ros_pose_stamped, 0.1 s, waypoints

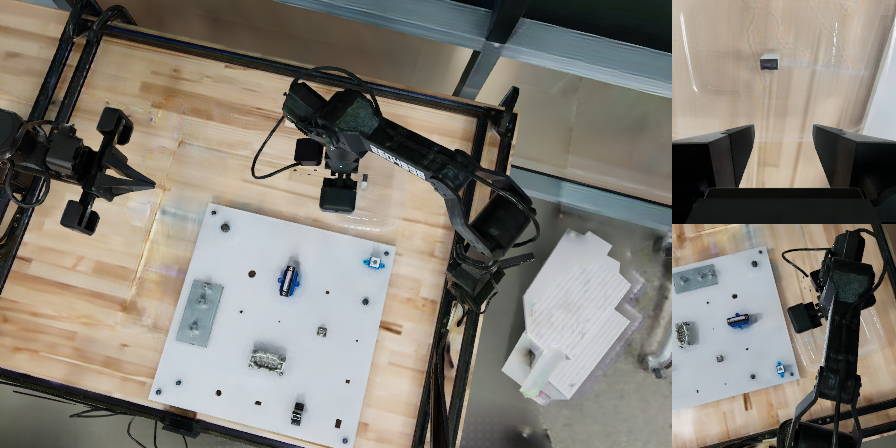R 279 -138 103, 1 0 -100, -13 99 0, 45. Camera 219 151 989, 5 -21 -98, -97 -24 0
pose: {position: {x: 0.2789, y: -0.1382, z: 0.1033}, orientation: {x: -0.063, y: 0.998, z: 0.001, w: 0.005}}
gripper: {position: 0.0453}

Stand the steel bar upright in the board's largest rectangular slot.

pose: {position: {x: 0.2451, y: -0.1527, z: 0.0780}, orientation: {x: -0.064, y: 0.998, z: 0.001, w: 0.000}}
gripper: {position: 0.0450}
